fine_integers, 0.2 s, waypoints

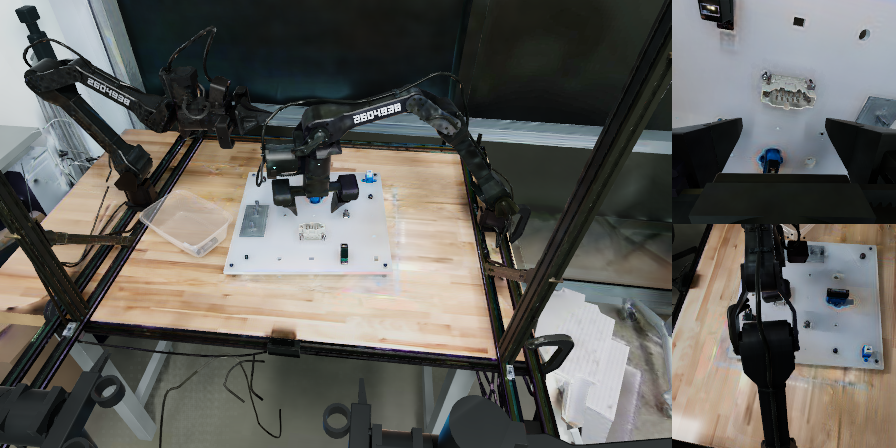R 435 89 114, 9 -18 -98, 96 27 4, 78. Camera 308 821 760, 8 -73 -68, -99 -11 0
43498,8917,11388,17844,23570,-1339,7847

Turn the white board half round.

43675,8993,10217,19238,23660,-911,7968
